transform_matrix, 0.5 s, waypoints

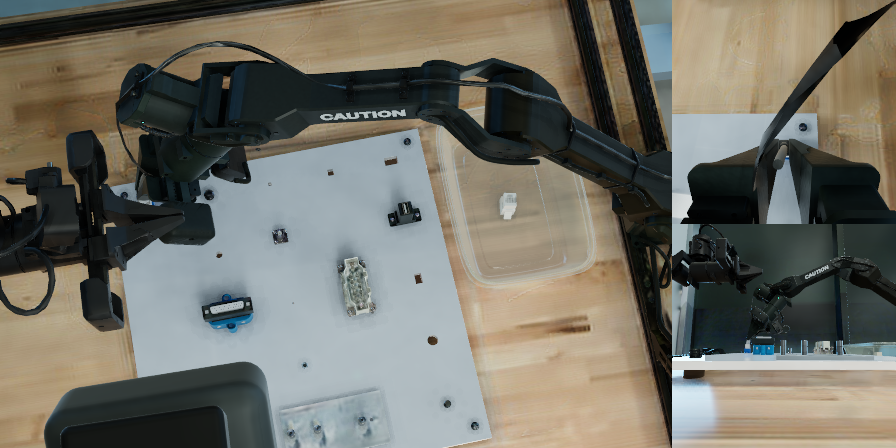R 595 -101 88, 61 9 -79, 7 -100 -6, 8. Camera 432 325 1271, -4 -29 -96, -99 14 0
matrix: 0.792 0.070 0.607 0.595 0.021 -0.996 0.088 -0.101 0.610 -0.057 -0.790 0.088; gripper: 0.008

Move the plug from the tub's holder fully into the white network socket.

matrix: 0.825 0.062 0.561 0.596 0.053 -0.998 0.033 -0.100 0.562 0.003 -0.827 0.078; gripper: 0.000
